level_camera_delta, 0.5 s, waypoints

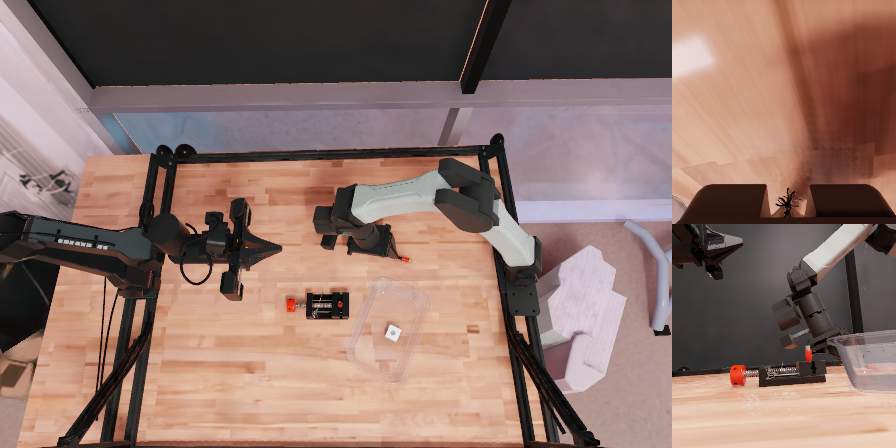R 133 1052 375, 32 95 -7, 27 -2 96, 3. Camera 1072, -1 92 40, 100 1 0

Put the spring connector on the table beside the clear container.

R493497497499501501497
